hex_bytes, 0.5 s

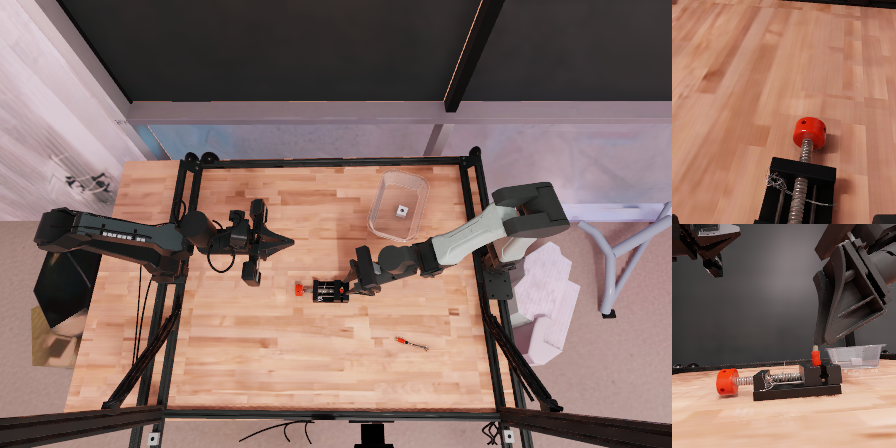R 38 1000 248, -87 47 -15, -18 0 98, 29. Camera 1068, 0 92 39, 100 0 0

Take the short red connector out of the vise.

7D27FF88B800800800998
